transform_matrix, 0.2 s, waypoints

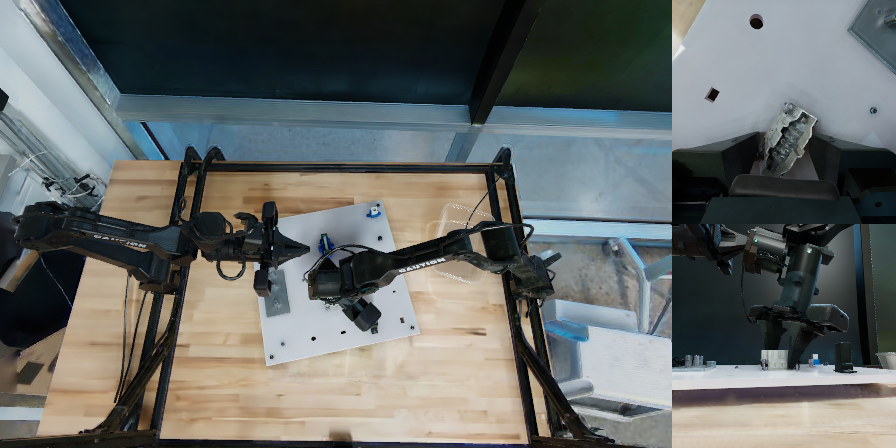R 475 38 48, 24 -3 -97, 69 -70 19, 45. Camera 476 293 1050, 0 -42 -91, -100 0 0
matrix: 0.680 0.692 0.243 0.475 0.717 -0.696 -0.025 0.038 0.152 0.191 -0.970 0.048; gripper: 0.045

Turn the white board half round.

matrix: 0.538 0.805 0.249 0.462 0.828 -0.560 0.020 0.038 0.156 0.195 -0.968 0.051; gripper: 0.000
